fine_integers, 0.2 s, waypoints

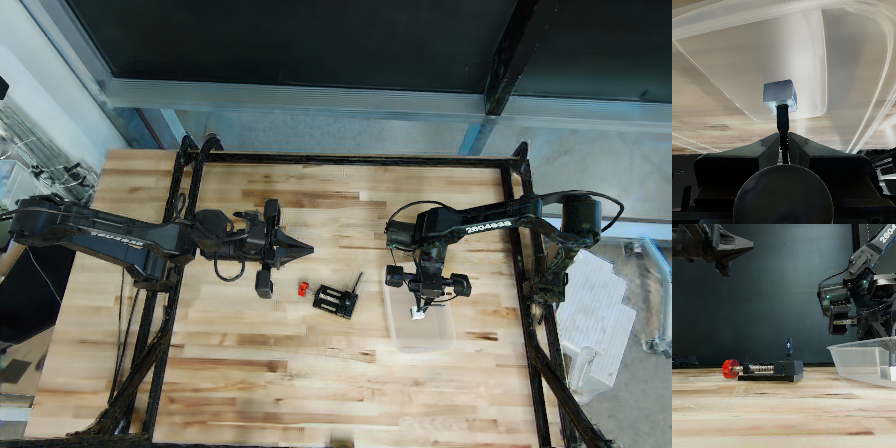R 287 56 59, 7 67 -74, -99 11 0, 8. Camera 471 300 1057, 2 -41 -91, -100 -3 -1
28709,5592,5873,-16800,18713,6567,806

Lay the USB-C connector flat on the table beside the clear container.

28742,5586,7803,-16798,18716,6597,174
